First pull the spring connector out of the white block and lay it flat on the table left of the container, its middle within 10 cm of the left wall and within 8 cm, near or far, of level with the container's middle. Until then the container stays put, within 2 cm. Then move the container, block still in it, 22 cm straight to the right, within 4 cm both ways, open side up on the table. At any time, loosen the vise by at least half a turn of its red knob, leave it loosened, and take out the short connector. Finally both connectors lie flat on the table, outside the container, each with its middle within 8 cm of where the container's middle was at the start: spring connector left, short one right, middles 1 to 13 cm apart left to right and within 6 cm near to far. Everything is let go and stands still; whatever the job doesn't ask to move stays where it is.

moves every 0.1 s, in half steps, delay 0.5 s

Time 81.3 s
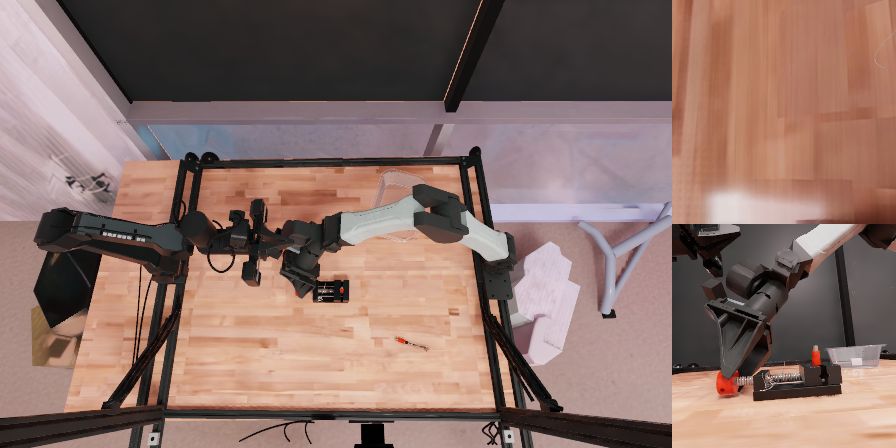C567 R477763311450573453501555584040

R554420531523526532500
R548404526522530542500
R551400512521524548500
R541404509524522554500
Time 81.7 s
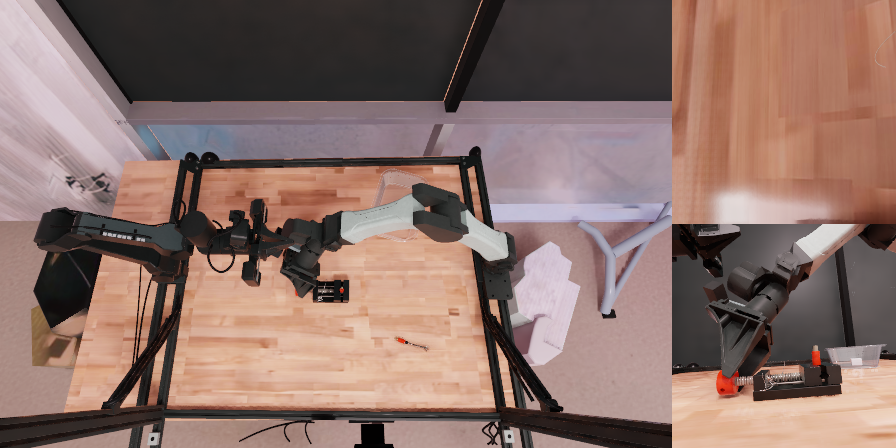C567 R477763311449572452501556583040

R526402504533508558500
R524398502541498557500
R526402504546492552493
R540416504551490547493
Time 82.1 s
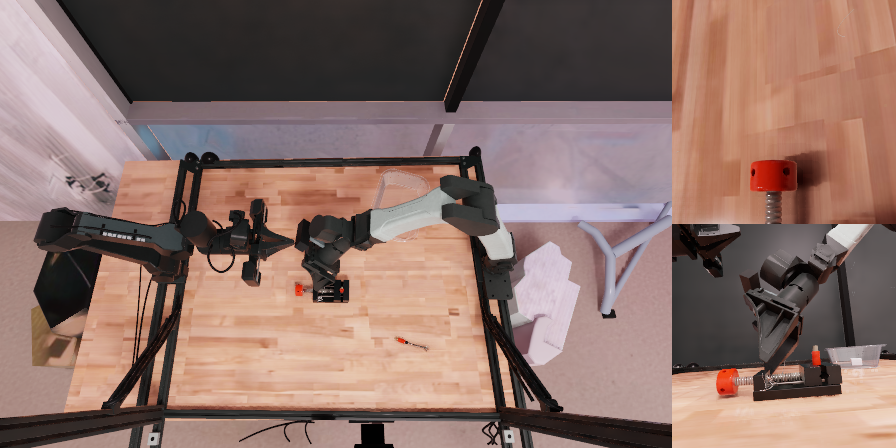C567 R490759316438570465505548587040

R546430505550490541493
R543440507545492536500
R531442509539494533500
R519444509533496532500
